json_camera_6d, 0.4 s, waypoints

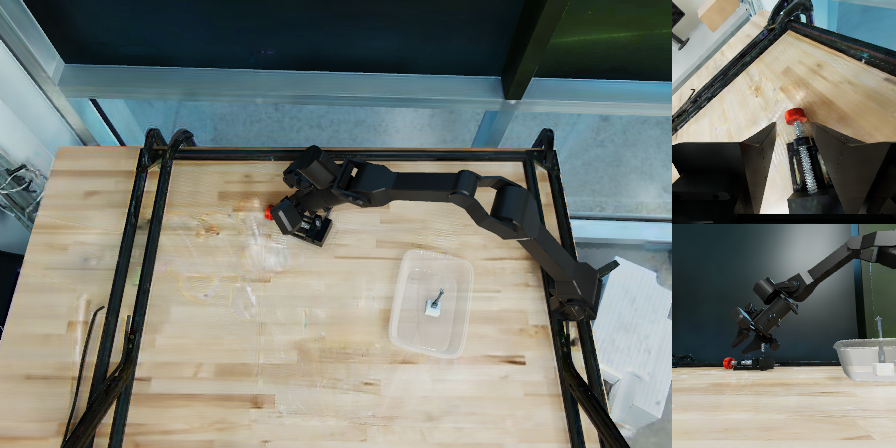R -112 -38 1093, -72 16 68, 52 -53 67, 40. Camera 1036, 0 -43 -90
{"arm": {"position": [-0.112, -0.038, 1.093], "rotation": [-0.466, -0.833, -0.298, 0.516, -0.530, 0.673], "gripper": 0.040}}

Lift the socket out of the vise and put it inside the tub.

{"arm": {"position": [-0.062, -0.005, 1.054], "rotation": [-0.733, -0.664, -0.147, 0.554, -0.708, 0.437], "gripper": 0.041}}
